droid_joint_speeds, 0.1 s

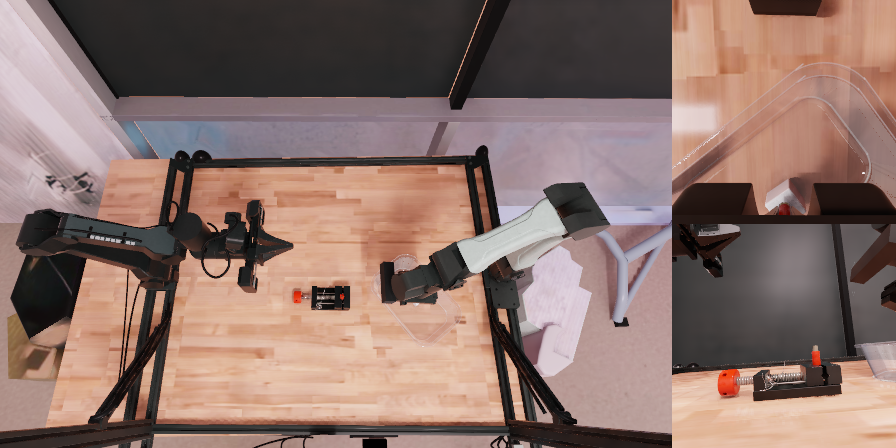R joints 17 84 46 -38 5 17, 229 71 41, 25 -1 -97, 0 -100 1, 9. Camera 461 319 1074, -2 -40 -92, -100 1 2

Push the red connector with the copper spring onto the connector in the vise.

[-0.02, -0.14, 0.34, -0.51, 0.00, -0.02, 1.00]
